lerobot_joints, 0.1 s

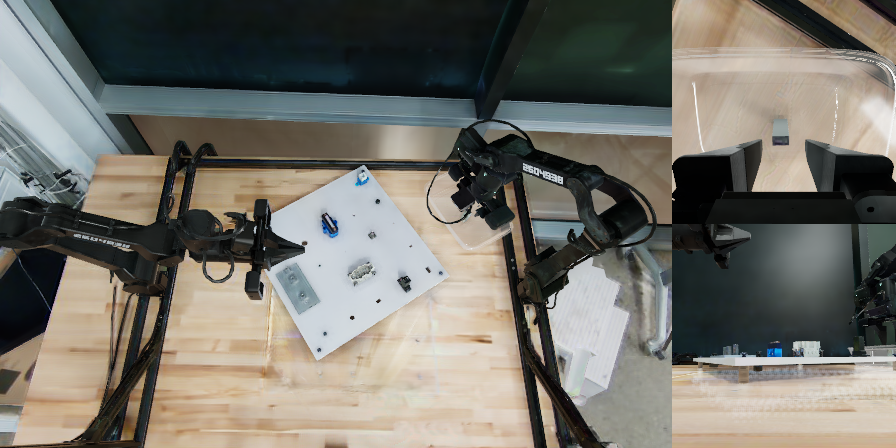R joints -57 88 54 -56 1 -87, 130 -206 76, -2 1 -100, -50 87 2, 37. Camera 470 308 1050, 1 -43 -90, -100 -2 1
{"j1.pos": -57.0, "j2.pos": 88.2, "j3.pos": 53.5, "j4.pos": -56.2, "j5.pos": 0.5, "j6.pos": -87.1, "grip.pos": 46}

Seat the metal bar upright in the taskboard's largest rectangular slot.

{"j1.pos": -56.7, "j2.pos": 89.5, "j3.pos": 52.4, "j4.pos": -54.2, "j5.pos": 0.7, "j6.pos": -86.7, "grip.pos": 48}
